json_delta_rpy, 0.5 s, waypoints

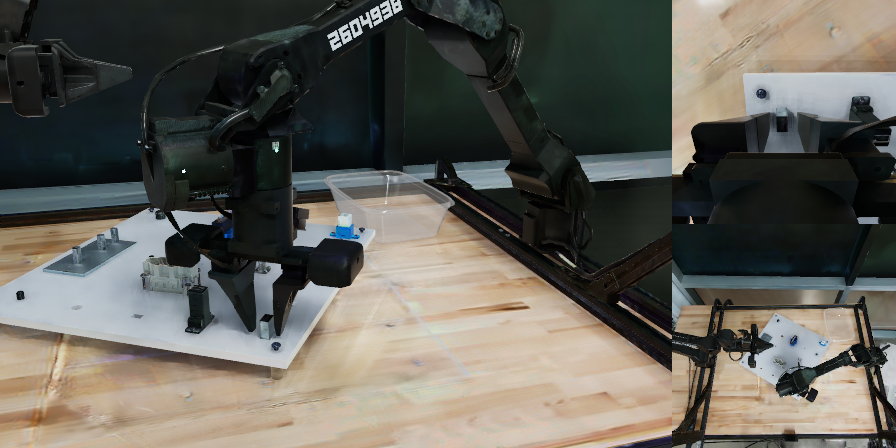R 424 155 45, 1 1 -100, 85 -52 1, 25. Camera 501 717 348, -25 -91 -33, -97 26 0

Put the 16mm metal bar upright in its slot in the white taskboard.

{"arm": {"position": {"x": -1.5, "y": -0.6, "z": 59.2}, "rotation": {"roll": -0.2, "pitch": 0.3, "yaw": 0.1}, "grip": 0.32}}
